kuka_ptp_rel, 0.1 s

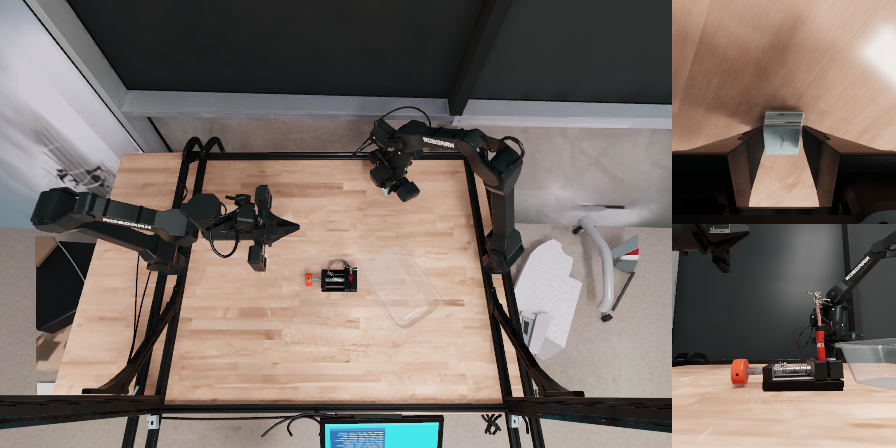R joints -45 118 80 -50 -11 -77, 294 -246 19, 17 11 -98, -54 84 0, 30. Camera 452 344 1028, 0 -42 -91, -100 -1 0

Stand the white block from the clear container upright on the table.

PTP_REL {A1 -0.01, A2 0.01, A3 0.06, A4 -0.06, A5 0.00, A6 -0.26}
GRIP(49.6)
